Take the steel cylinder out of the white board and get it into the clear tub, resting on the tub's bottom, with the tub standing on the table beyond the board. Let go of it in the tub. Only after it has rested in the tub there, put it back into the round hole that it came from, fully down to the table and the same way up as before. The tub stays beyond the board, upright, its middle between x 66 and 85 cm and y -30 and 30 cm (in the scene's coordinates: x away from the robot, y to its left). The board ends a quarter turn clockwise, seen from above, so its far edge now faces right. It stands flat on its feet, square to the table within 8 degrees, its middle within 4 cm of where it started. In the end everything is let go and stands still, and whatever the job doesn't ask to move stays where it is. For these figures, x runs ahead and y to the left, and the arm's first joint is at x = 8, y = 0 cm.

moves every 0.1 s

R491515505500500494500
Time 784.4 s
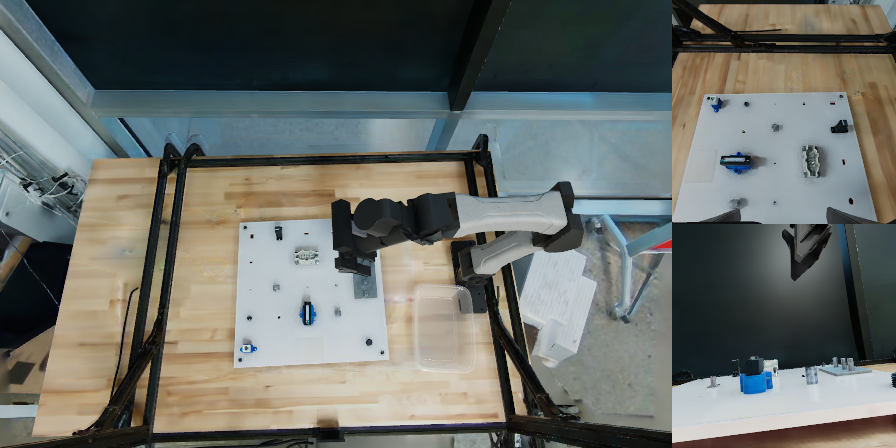C568 R497715316426567498495498600073

R483529511500500488500
R475544515500500483494
R474556517500499478494
R477559516500497477494
R479555515500497477500
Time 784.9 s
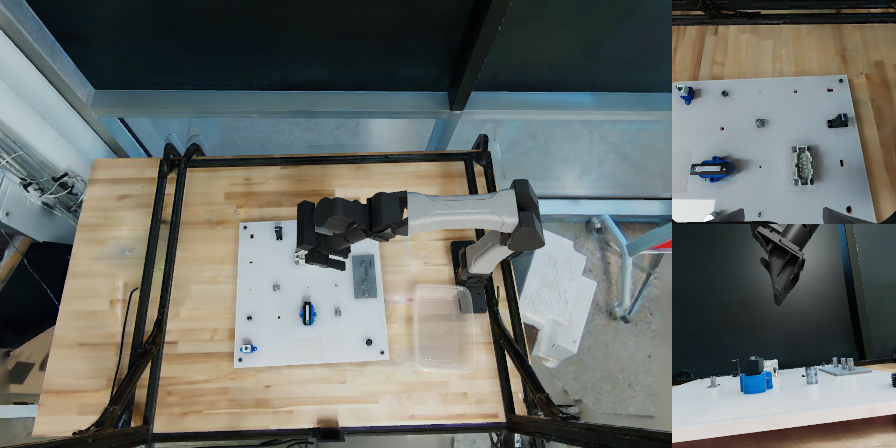C568 R486727321437578500498499600067

R482553515500497477494
R484555515500497476500
R487558515499497475500
R489559516499497474500
R499545510499497479500
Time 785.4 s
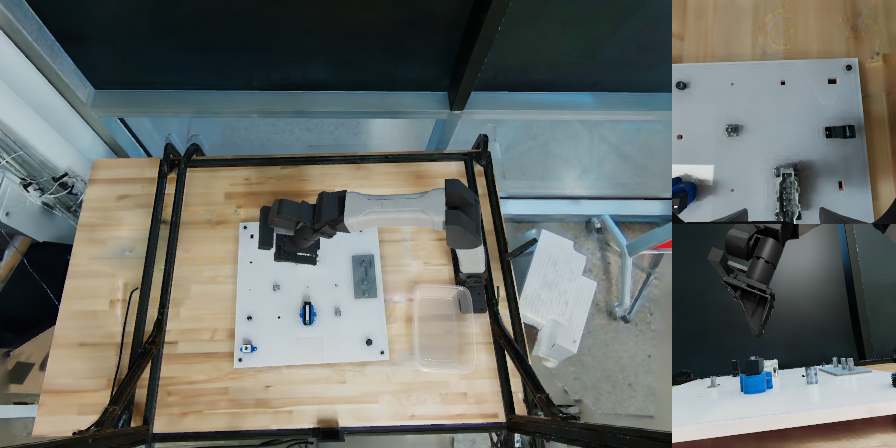C568 R472745328457590500497498600061

R508530505498497484500
R516517500498498489500
R513511499498498492500
R511512500498498493500
R511513500498498493500
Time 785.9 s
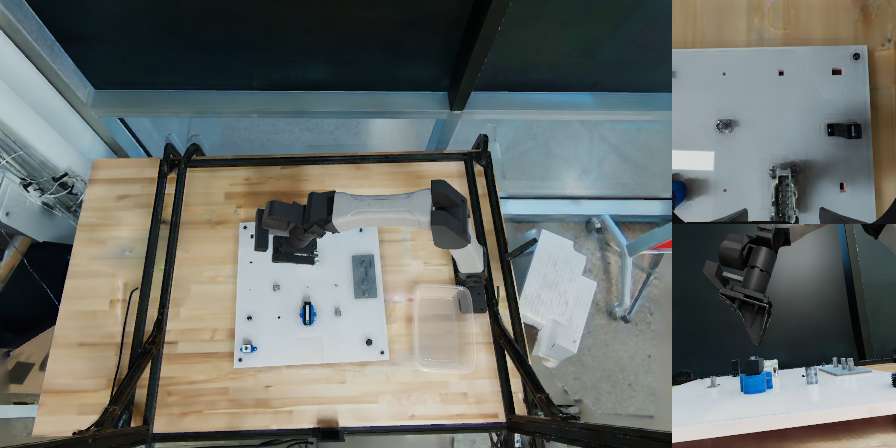C568 R473748329463593499495499600061

R509512500499499493500
R507511500499499495500
R504509499499500496500
R502504499
hold
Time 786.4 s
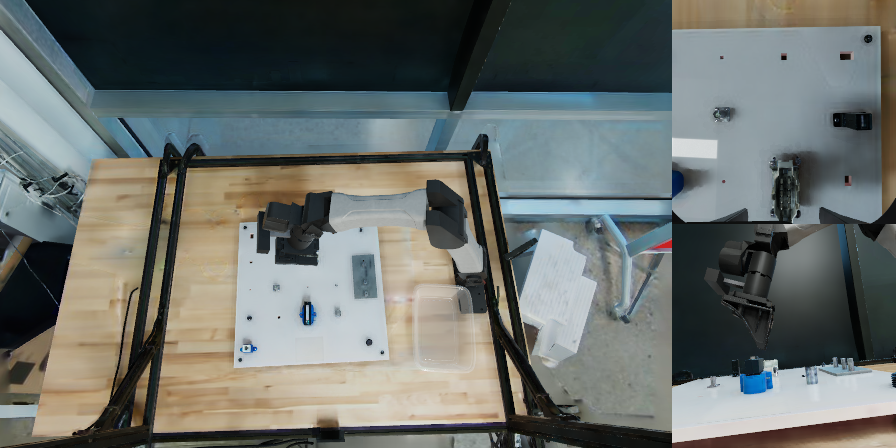C568 R475751329468595498494500600061

hold
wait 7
R499511501501500497490
R500520501501500495490
R501526501501500493500
R503520501501500495500
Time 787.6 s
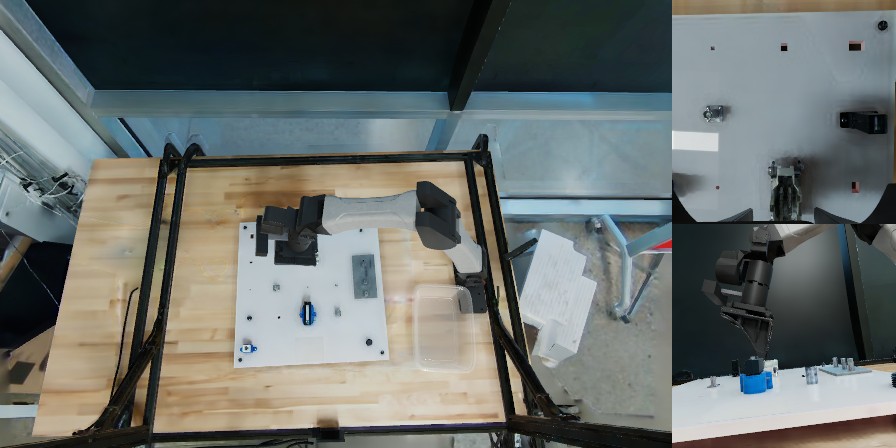C568 R475757329474596497494501600052

R502515501501500496492
R501510501502500497493
R501512501502500497500
R501512502502500497500
R501510502502500497500
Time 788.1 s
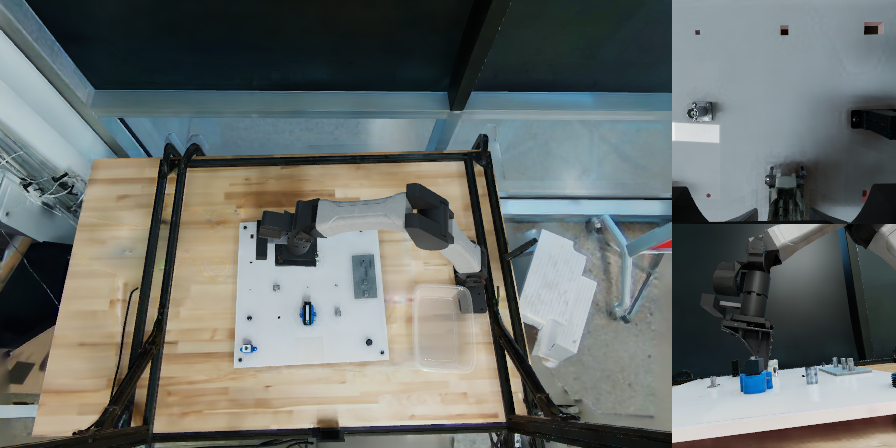C568 R476762329478598497494502600044

R500509502502500497500
R500509501502500498500
R501508501502500497500
R501505501
R501503501
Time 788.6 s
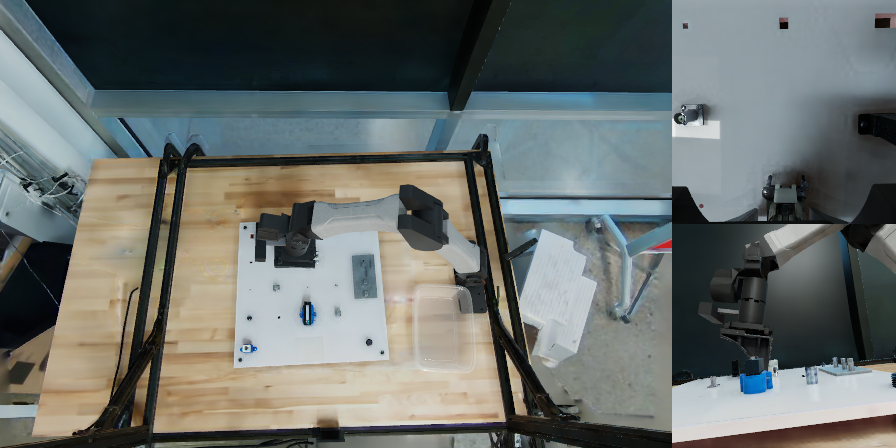C568 R476765329481598497494502600044

R502501501
R502499501
R502499501
R502499501
R502499501
R502500501
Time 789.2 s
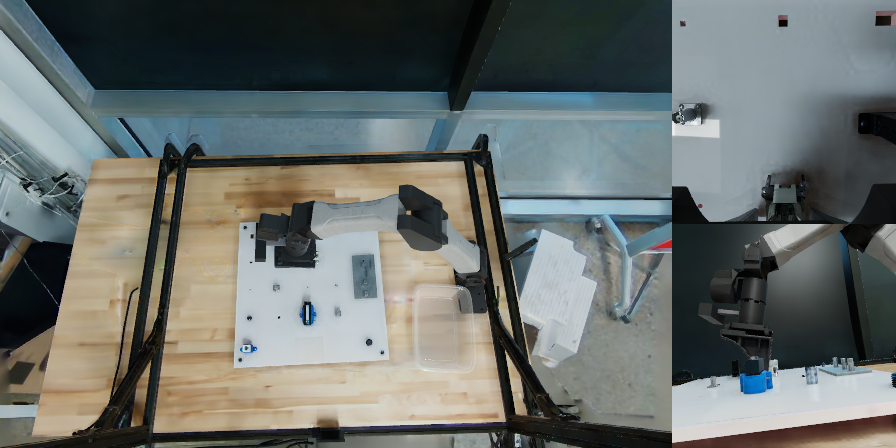C568 R476765329481598497494502600044

R501500502
hold
hold
hold
hold
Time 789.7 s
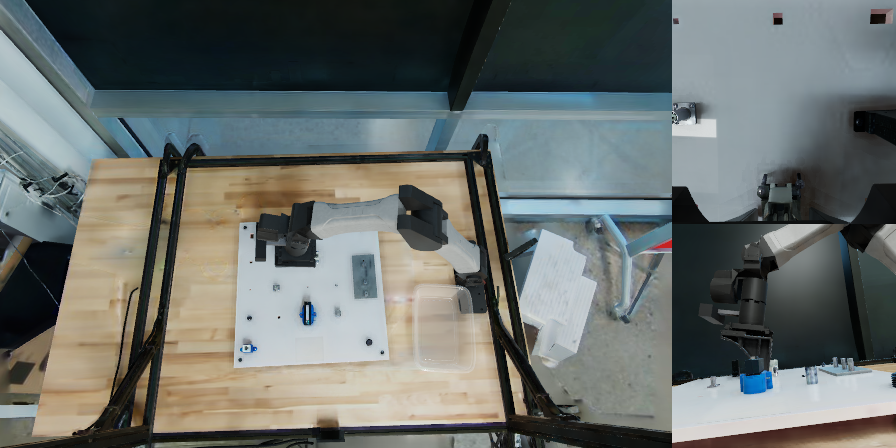C568 R476765330482598499495500600044

hold
R500500499500500500460
R500500499500500500460
R500500500500500501470
R500500501500500501473
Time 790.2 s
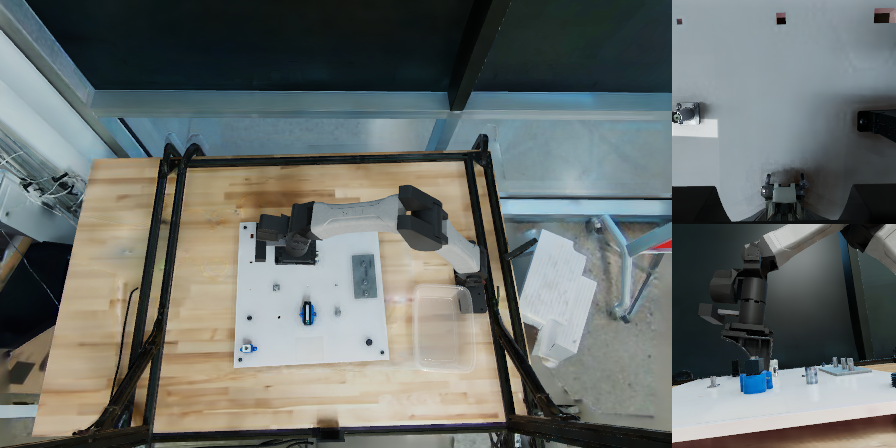C568 R476765329482598498495501600027

R500500501500500501473
R500500501500499501473
R496493500503499501490
R493487500505499501490
R493487502505500501490
R493487502505500501490
R493487502504500502490
R493487502504500503490
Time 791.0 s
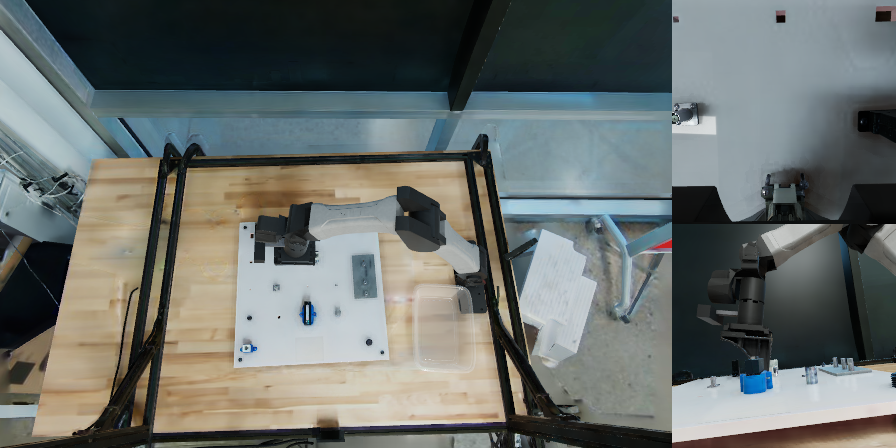C568 R476765329484599499495500600027

R493487502503500503490
R493487502503500503490
R493487502503500503490
R493488502503500503490
R493488502503500504490
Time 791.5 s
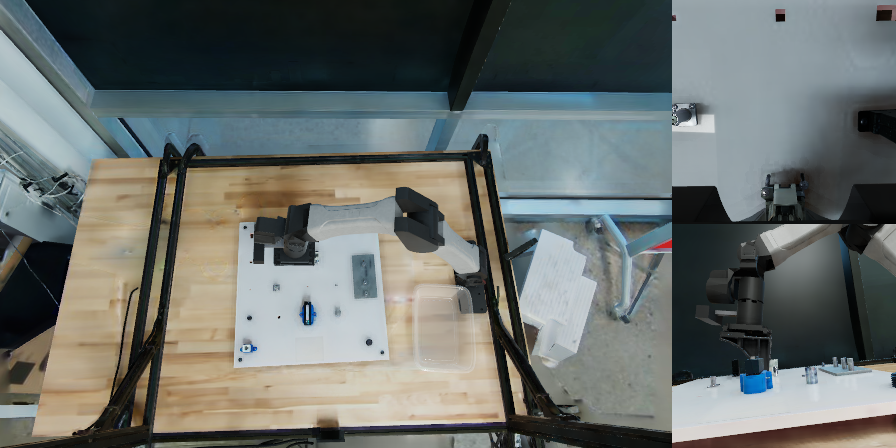C568 R476765329485599501495499600027

R493489502502500504490
R493490502501499504490
R493490503501499504490
R494491502501500504490
R494492502500500504490
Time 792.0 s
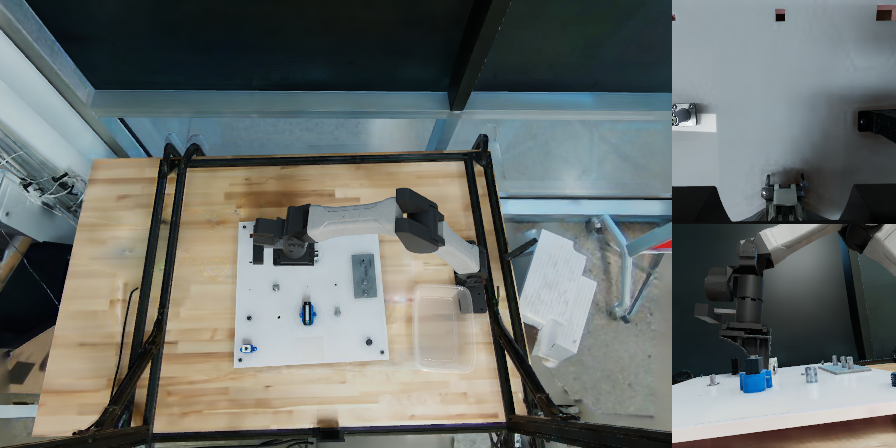C568 R476764329485599502495497600027

R494493502500500504490
R494493502500500504490
R494493502500500504490
R494493502500500504490
R494494501500499504490
R494494500500499504490
R495494500500499504490
R495494500500499504490
R495494500500499503490
R496494500
R497494500
R498495499
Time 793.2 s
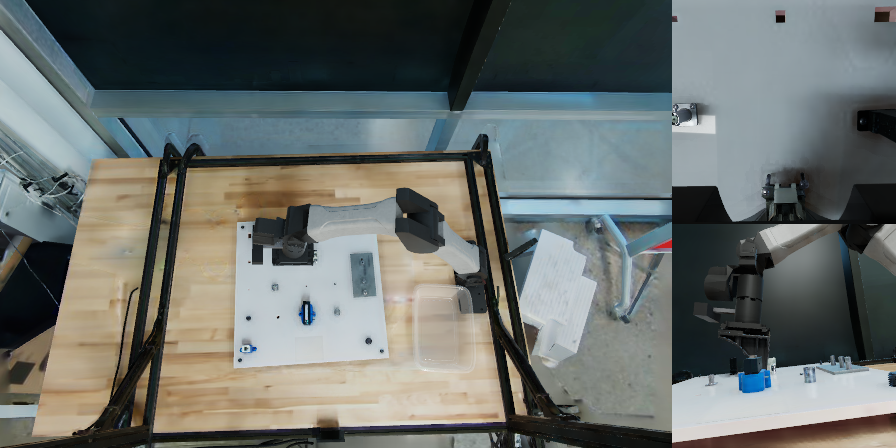C568 R475764329484599503494496600027

R498495499
R499495499
R500496499
R500497498
R500497498
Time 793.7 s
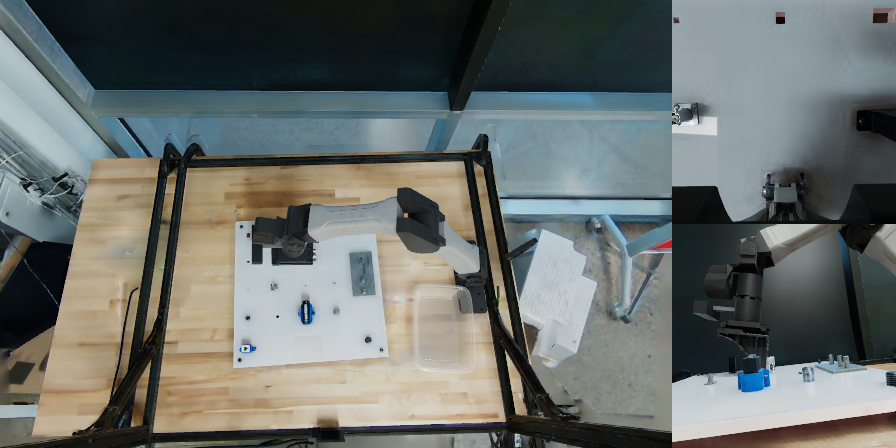C568 R474763330482598503493495600027

R501498498
R501498498
R501498498
R501498498
R501498498
R501498498
R501499498
R501499498
R501499498
R501499498
R502500498
R502501498
R502501498
R501501498499503499490
R499501499499505500490
R501501499499508500490
R502502499499512500490
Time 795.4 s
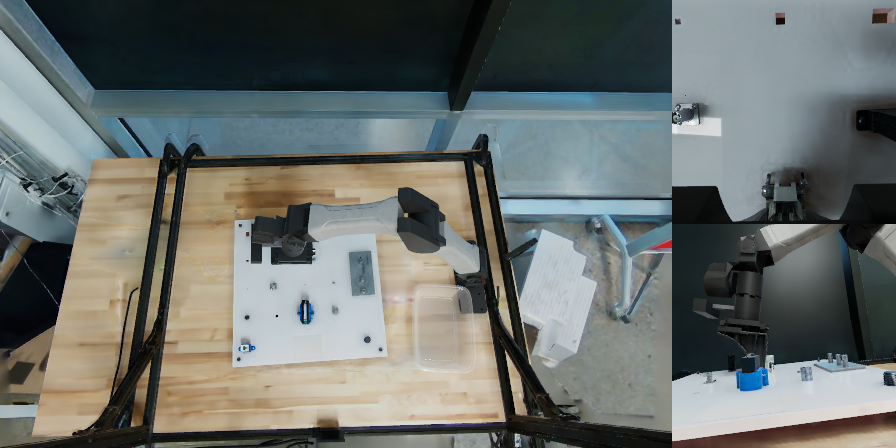C568 R474763330482598504494495600027

R504502499499517500490
R506503499499521500490
R509504500499524499490
R511506499499525499490
R513509498499526498490
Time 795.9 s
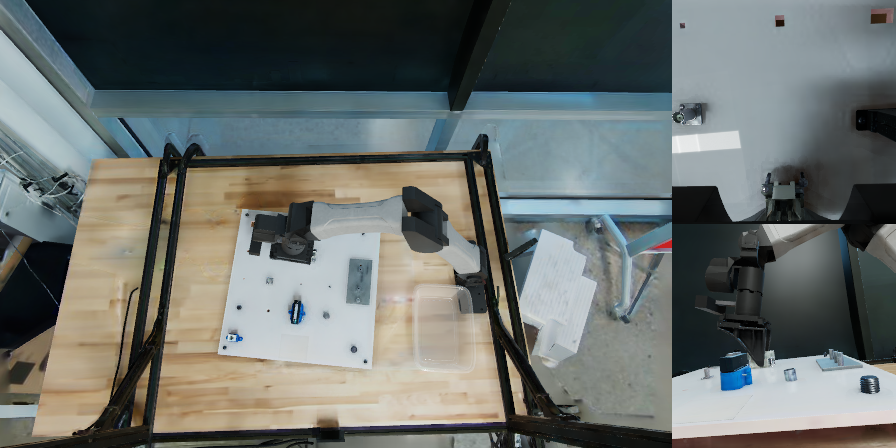C568 R475760330481598507513495599027

R515512498499526498490
R516514497499526497490
R517515496498526497490
R515515495498526497490
R515515494498526498490
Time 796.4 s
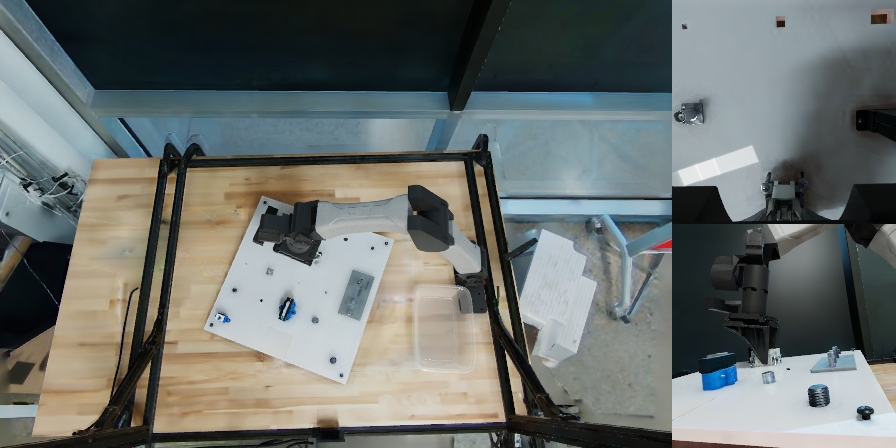C568 R478759329483598512537495593027

R514515493499525498490
R514515493499525498490
R512515492499525498490
R511515492499525498490
R510515491499525497490
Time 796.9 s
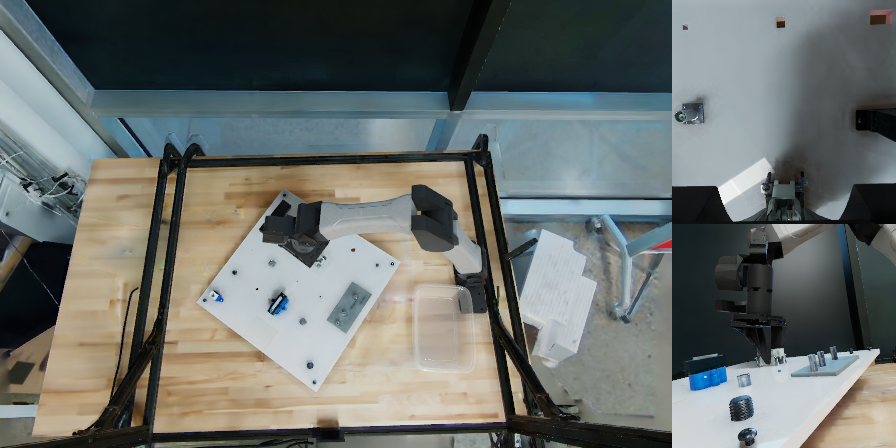C568 R480759328486598516559495580027

R510514490499525497490
R510514489499525497490
R509514489499525498490
R510515489499525498490
R511515489499525498490
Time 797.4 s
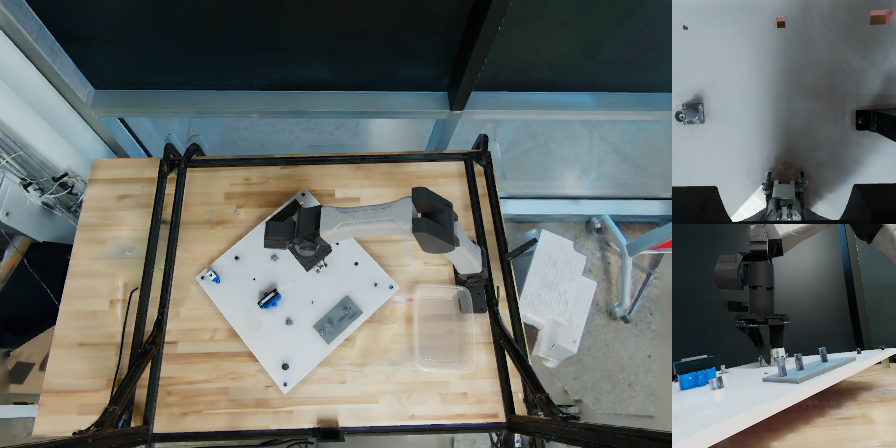C568 R481759325491598519577495563027

R513514489499525498490
R515514488499525497490
R519514487499525497490
R521513487500525497490
R525514487500525497490
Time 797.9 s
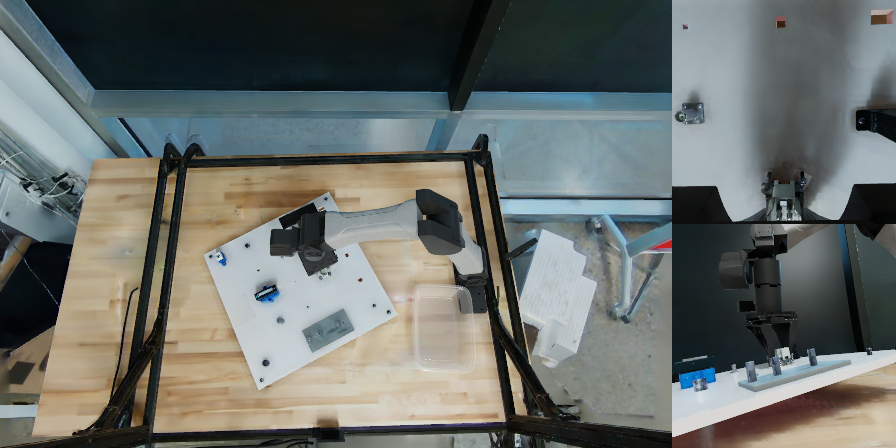C568 R485759321496598520590495543027

R528513486500525497490
R531513486500525498490
R533513486500525498490
R534514486500525498490
R533514486500524498490
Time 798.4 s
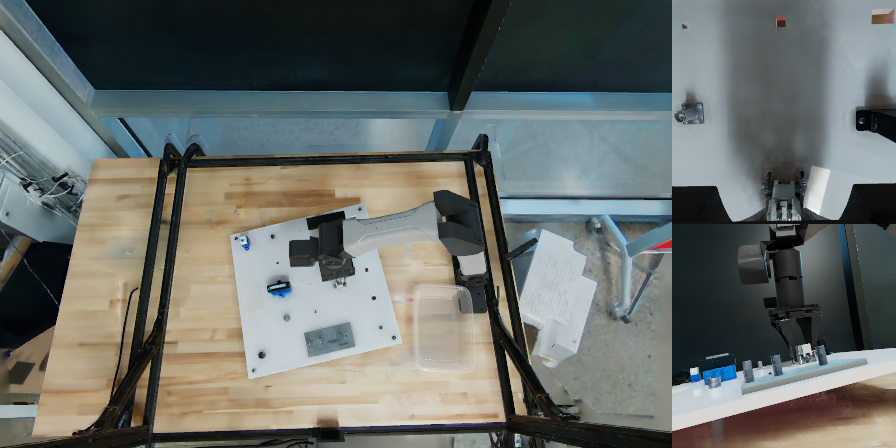C568 R497759316502598520598495518027

R525514489500521498490
R517514491500518499490
R509515495501513499490
R504516497501509500490
R501517499501506500490
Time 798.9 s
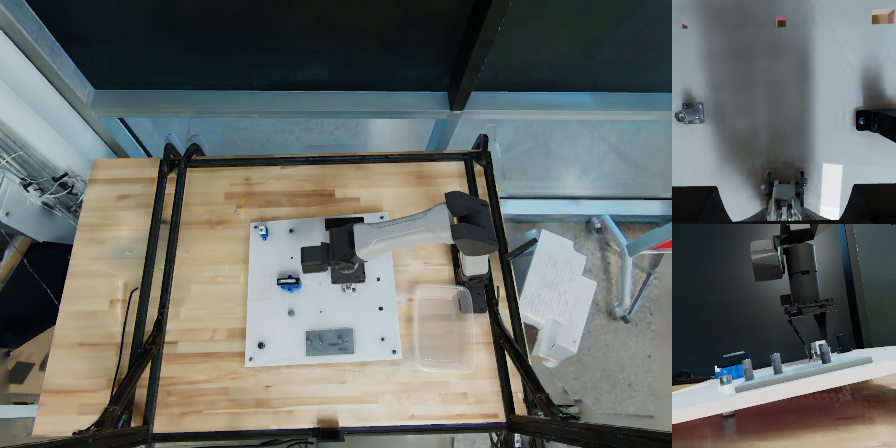C568 R503758313505598519600494503027

R501517499501504500490
R501520500501503501490
R501523500501503502490
R500523500501503502490
R500523501
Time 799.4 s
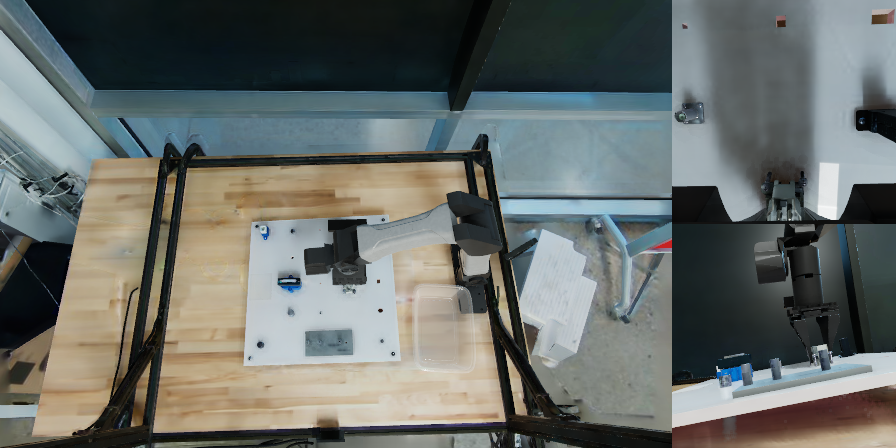C568 R503760313503598519600497502027

R500521501
R500519501
R501518501
R501518501
R501518501
R501518501
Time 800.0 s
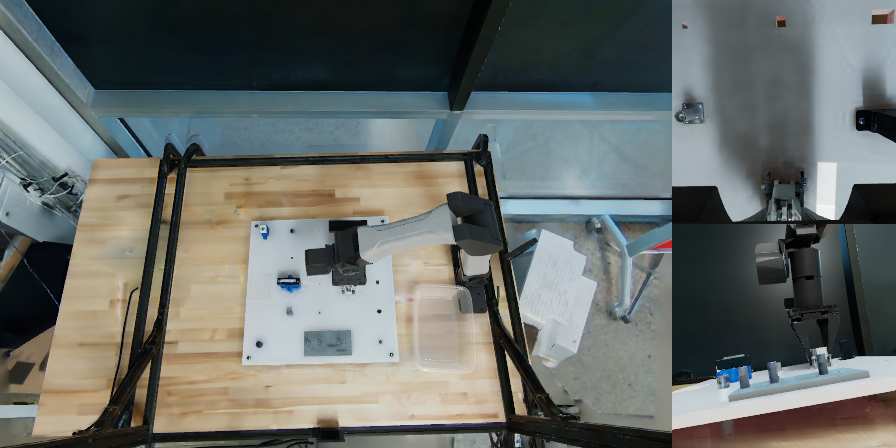C568 R502761313501598519600499501027

R502516502
R503514502
R505511502501500497490
R506510502501500496490
R506509502501500496490
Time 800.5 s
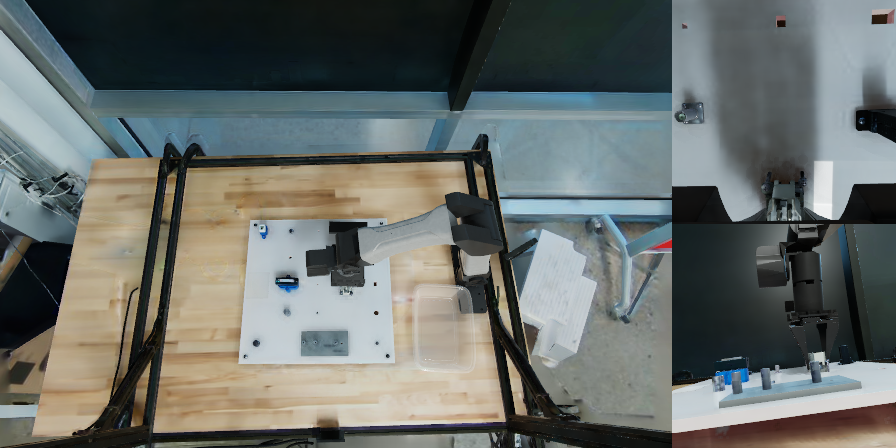C568 R501763313499598519600501500027

R507508502501500495490
R507508502501499495490
R507507502501499495490
R507507501501499496490
R507506501501499496490
R507505501501499496490
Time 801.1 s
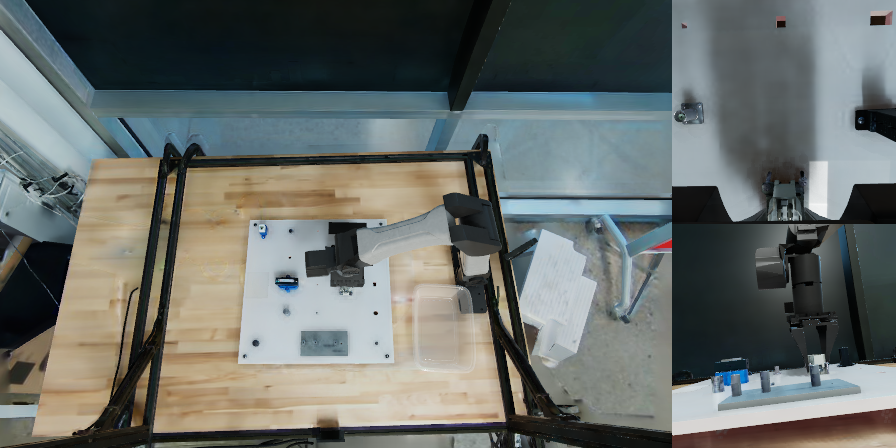C568 R501764313499598520600501500027

R507504501500500496490
R507503501500500496490
R507502501500499497490
R507502500500499497490
R507501500500499497490
R507501500500499497490
R506501500
R505501500
R505501500
R505501500
R505501500
R505501500
R505501500
R504501500
R504501500
R504501500
R504501500
R504501500500500498524
R504501500500500498524
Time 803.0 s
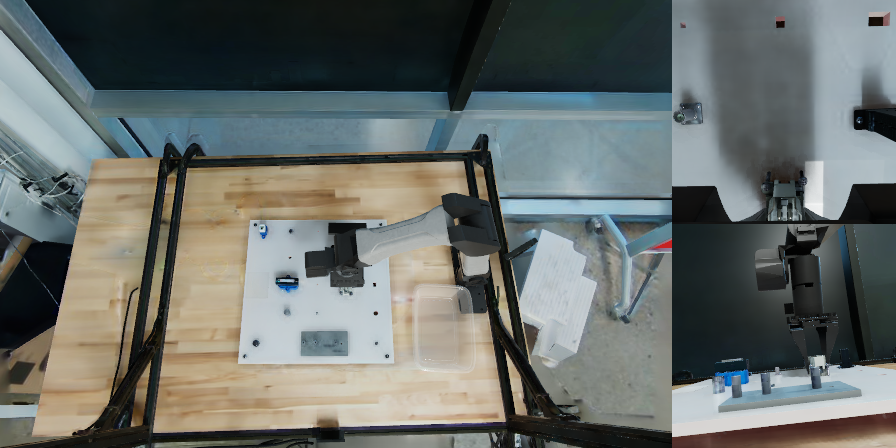C568 R502764313502598520600498500037

R504501500500500498523
R496501500
R492501499500500504500
R493501499500500503500
R493501499500500503500
R493501500
R495483500
R495464500
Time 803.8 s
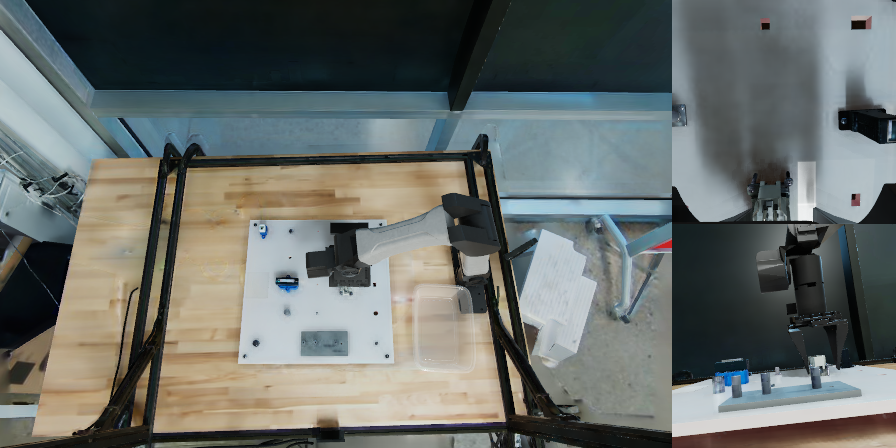C568 R504764313504598520600496500050

R496447499500482503500
R498435499499465503500
R507445498501449506500
R514458497502440507500
R520472495504435509500
